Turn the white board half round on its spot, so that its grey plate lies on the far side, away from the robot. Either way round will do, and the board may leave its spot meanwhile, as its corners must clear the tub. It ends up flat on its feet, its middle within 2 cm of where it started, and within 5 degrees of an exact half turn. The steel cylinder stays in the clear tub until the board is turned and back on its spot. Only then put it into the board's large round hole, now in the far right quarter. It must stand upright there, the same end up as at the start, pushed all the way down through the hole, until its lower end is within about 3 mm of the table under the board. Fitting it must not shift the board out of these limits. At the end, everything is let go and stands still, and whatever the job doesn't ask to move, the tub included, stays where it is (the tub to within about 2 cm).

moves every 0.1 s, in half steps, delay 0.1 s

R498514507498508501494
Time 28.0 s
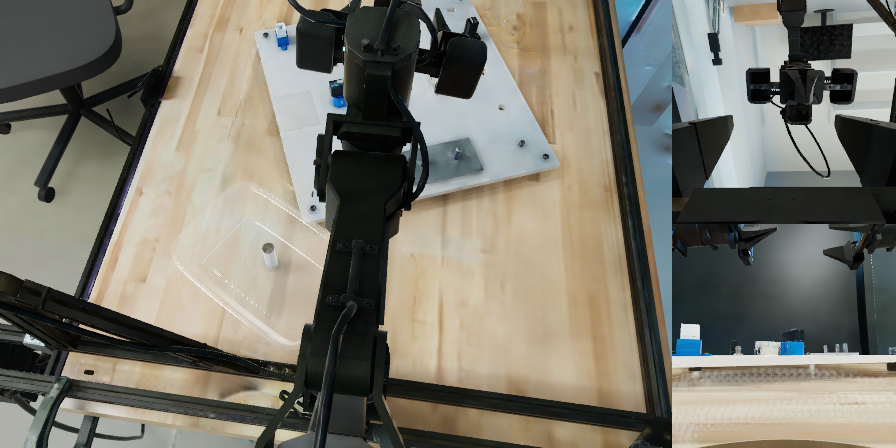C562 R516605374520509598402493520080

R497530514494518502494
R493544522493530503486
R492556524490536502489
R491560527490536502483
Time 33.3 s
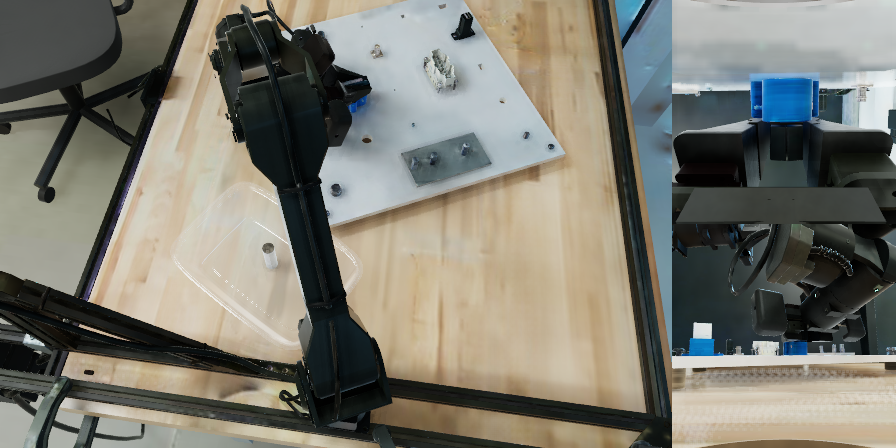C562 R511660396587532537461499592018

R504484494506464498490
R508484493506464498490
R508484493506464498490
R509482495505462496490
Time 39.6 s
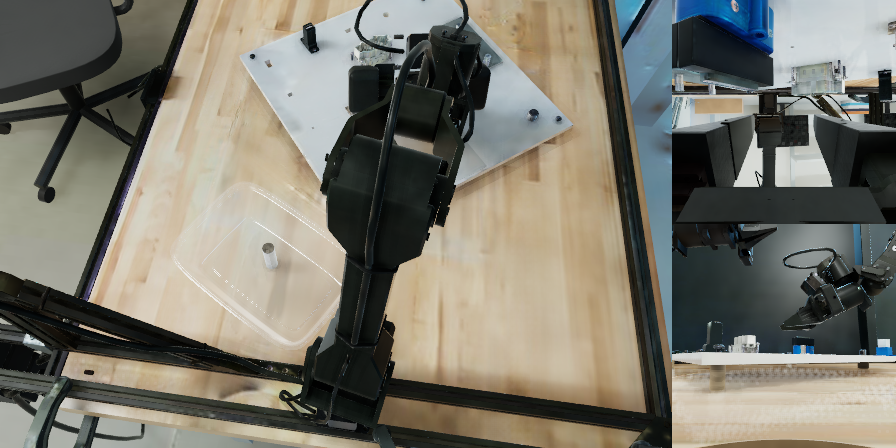C562 R525651397501545589400497503046

R497498527493540503500
R497500527493540503500
R497500527493540503505
R497498527493540505505
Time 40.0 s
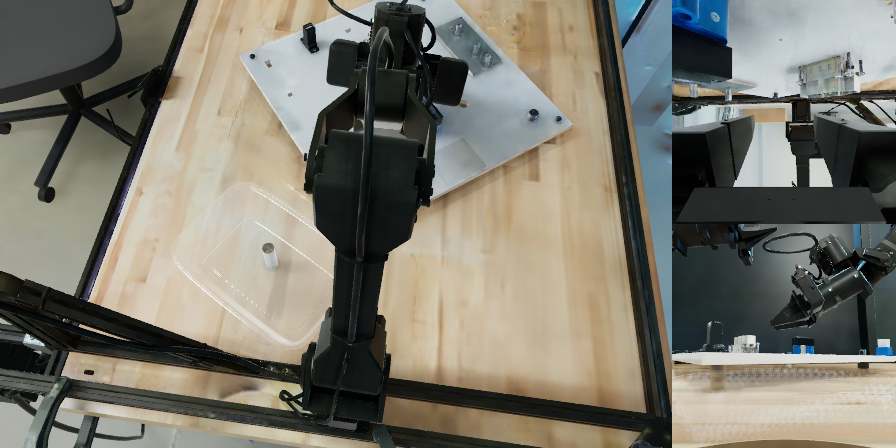C562 R522652403524551583404498529048

R498504524491540505500
R495502526493540505500
R495502526494540507500
R497502525494540507500
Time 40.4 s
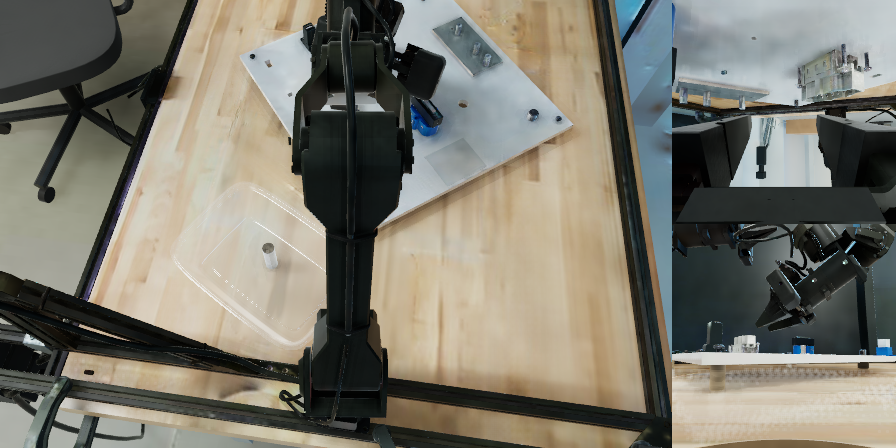C562 R520653408543556571415498553051

R495504526494540507500
R496506523494540507500
R501502513498526505500
R500502511497522503500
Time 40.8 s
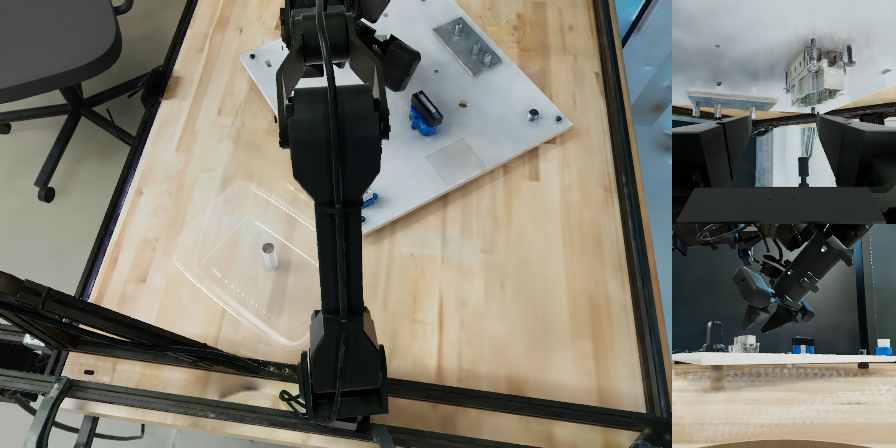C562 R518655412556561556431498572051

R501500515497522503500
R499500515497524503500
R501498508499516503500
R503496507499514503500
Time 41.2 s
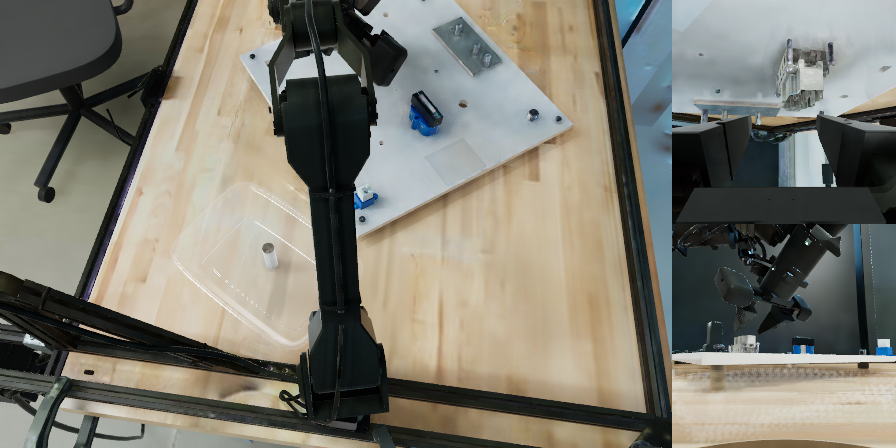C562 R517655415562563547440499580051

R505500507499514503500
R502498510499516503500
R502498510499516503500
R502500510499518503500
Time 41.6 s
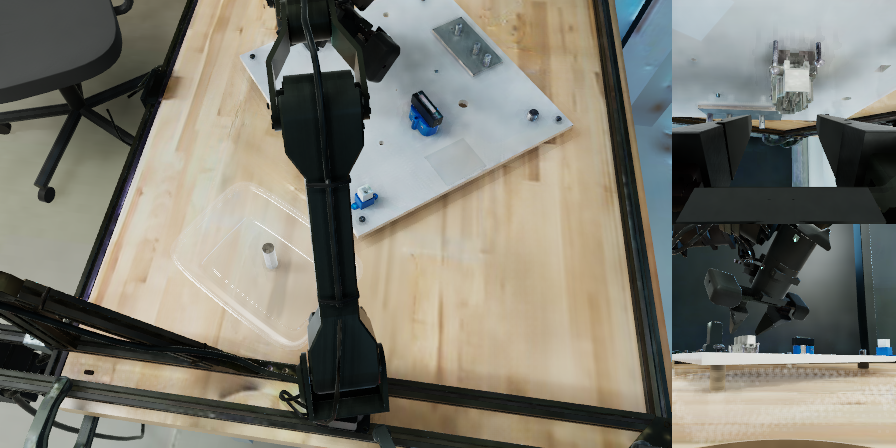C562 R516656417565565540448500585051

R502498506501512502500
R504498500
R506498500
R504494500
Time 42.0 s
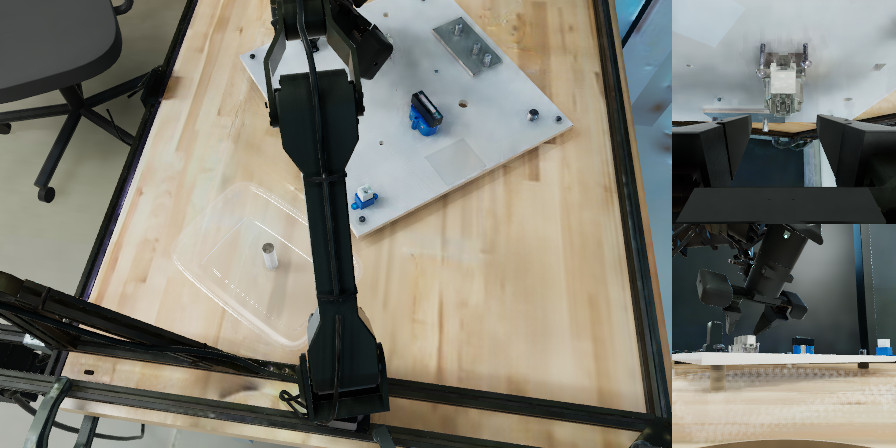C562 R516657417566565537452500588051

R504494500
R507494502
R504496499
R504494500
R504498500
R508498499
R507494502
R506496500
R503498501
R504496500
R506494500
R504496500
R506494500
R504496500
R506496500
R506498498
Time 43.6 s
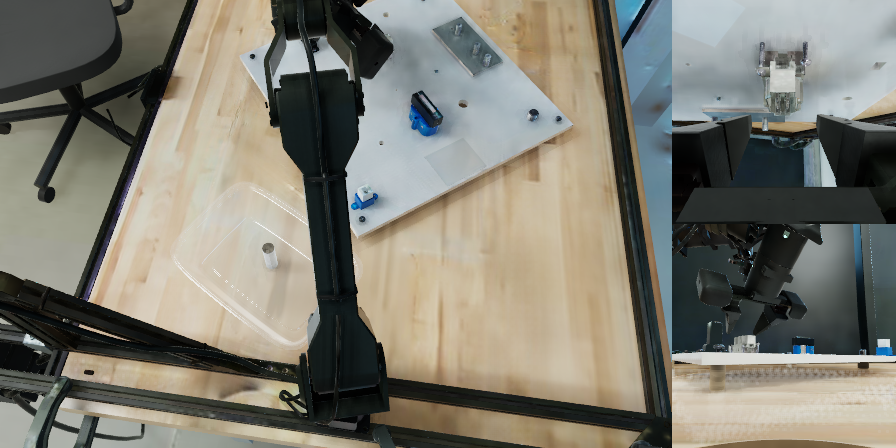C562 R516656418566565537452500588051

R504496500
R507496502
R504494500
R506496500
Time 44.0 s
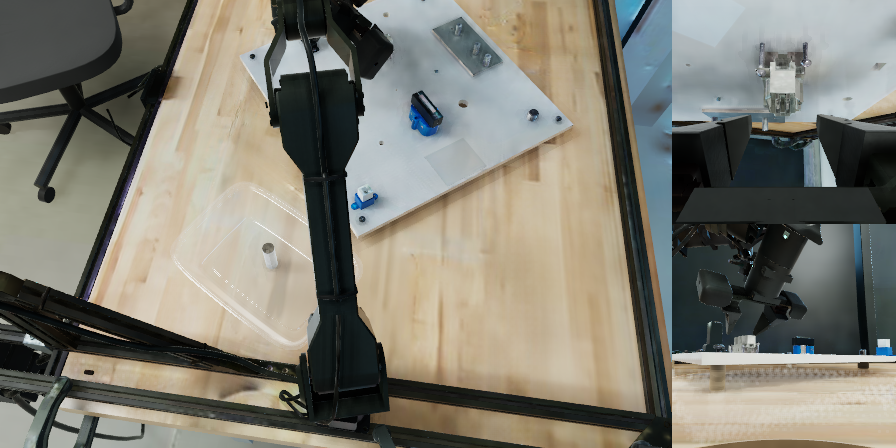C562 R516657418566565537452500588051

R506496500
R504492500
R504498500
R504496500
R510506503
R511518502
R510528503
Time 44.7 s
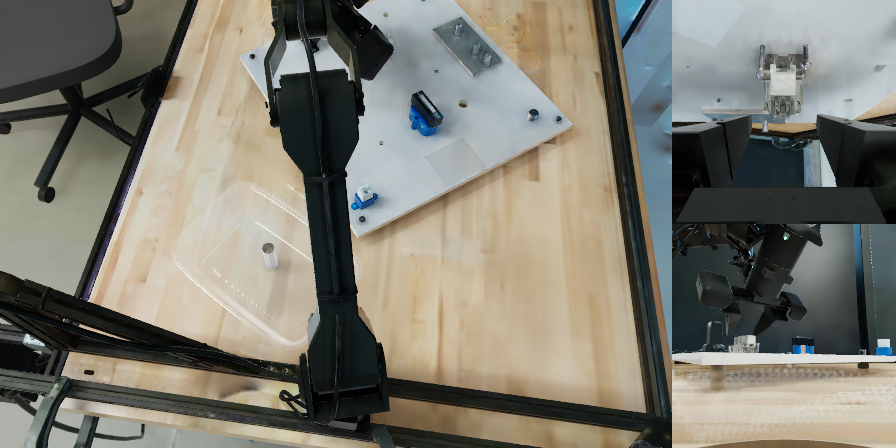C562 R516658418566565537452500588051

R511526502
R508516505
R507510502
R507500502502502499460
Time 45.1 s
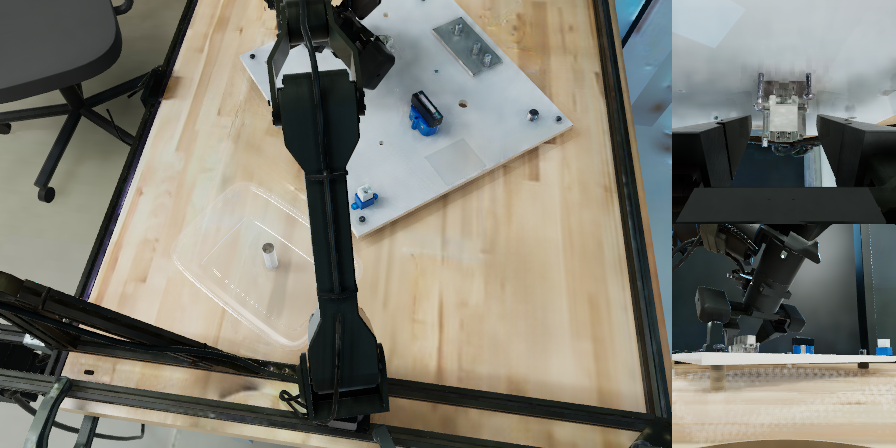C562 R517663418566565537452500588051

R506498500502502499460
R506496500502502499462
R506496500500502500471
R504496500502502499471
